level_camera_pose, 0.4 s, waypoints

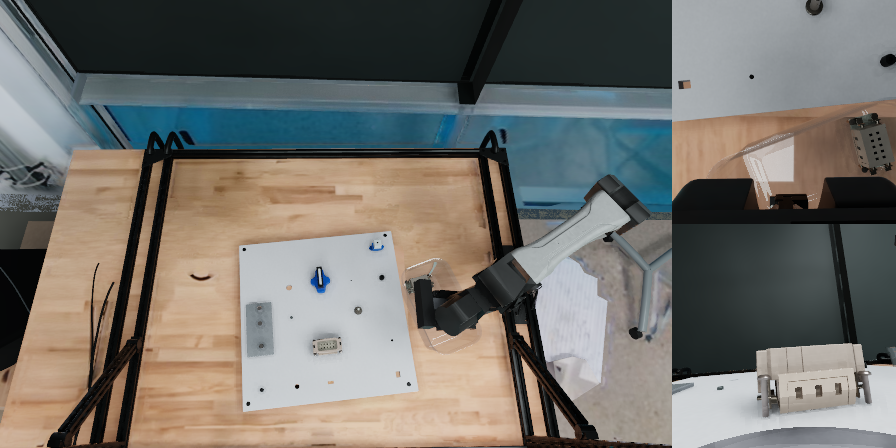R 267 979 206, -32 95 -1, -2 0 100, 11. Camera 1061, 1 91 41, 100 -1 0
R567745302468595499498500600011

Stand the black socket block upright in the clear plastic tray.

R563756300466594501501500600000
